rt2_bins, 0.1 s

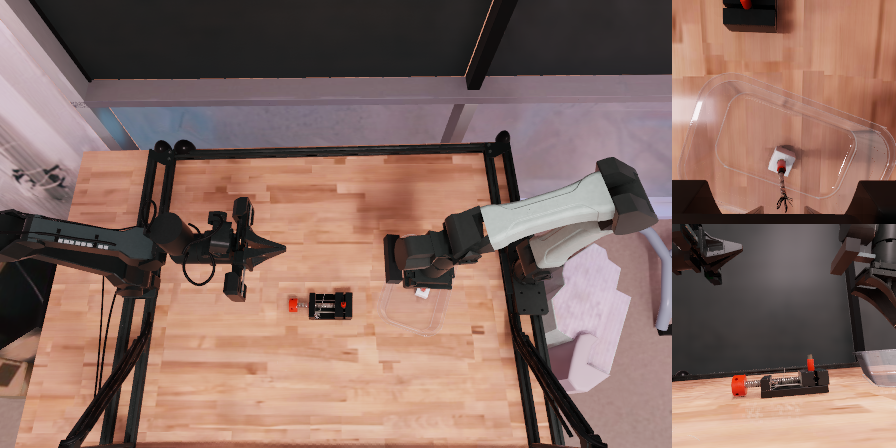R 229 32 110, 20 0 -98, 1 -100 1, 35. Camera 442 316 1080, 0 -39 -92, -100 1 0

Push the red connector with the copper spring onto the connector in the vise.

0 128 128 122 129 127 128 138
